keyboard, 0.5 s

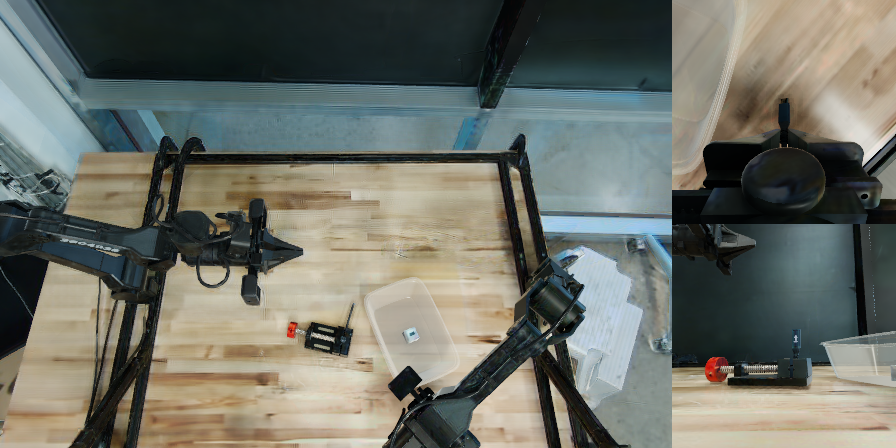R 191 993 45, 13 99 10, 66 -1 -75, 8. Camera 1028, 0 90 43, 100 0 0

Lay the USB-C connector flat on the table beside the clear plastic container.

> a1 f12 s1 i1 e1 x6
